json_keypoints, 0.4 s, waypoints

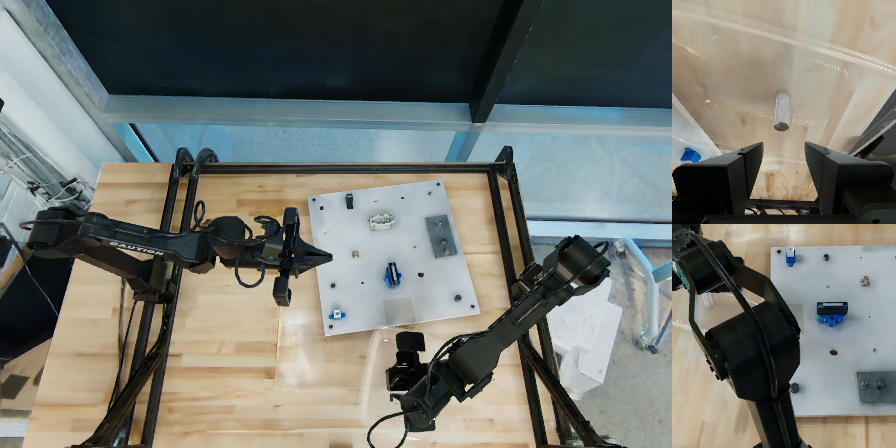R 351 223 83, 48 0 -88, -4 100 -2, 41. Camera 477 305 1038, 0 -43 -90, -100 0 0
{"arm": {"points": [293.2, 222.8, 188.4, 352.1, 192.6, 83.8, 349.4, 253.2, 82.4]}}

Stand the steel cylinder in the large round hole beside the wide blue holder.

{"arm": {"points": [292.4, 219.9, 151.8, 351.2, 189.8, 47.3, 348.5, 249.8, 45.7]}}
